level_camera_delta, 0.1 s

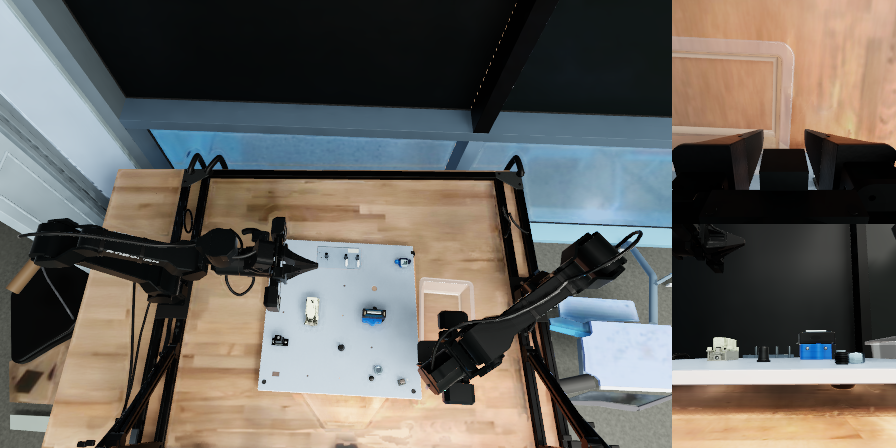R 251 990 123, -1 100 1, -4 1 -100, 35. Camera 1079, 0 91 42, 100 0 0

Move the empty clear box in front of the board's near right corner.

R507501500500503498501
